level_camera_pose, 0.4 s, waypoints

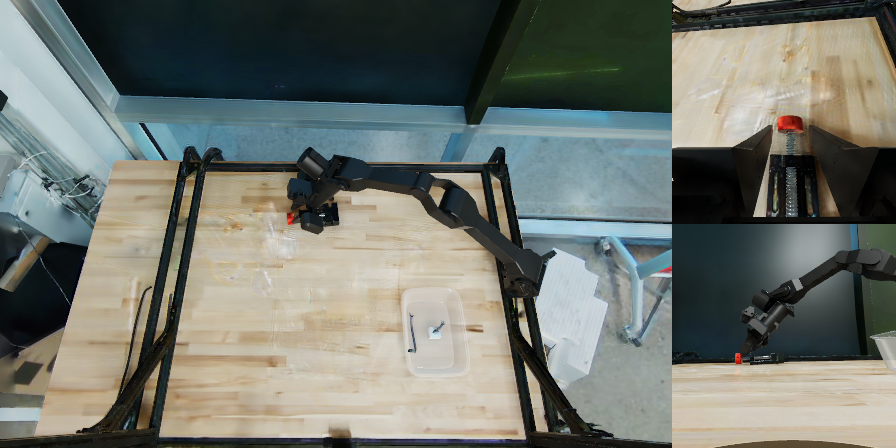R -111 993 502, -64 75 -16, -11 12 99, 42. Camera 1034, 0 90 43, 100 0 0
R472748376436575484489512599042

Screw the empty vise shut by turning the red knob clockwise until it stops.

R470751375436575484490513599042
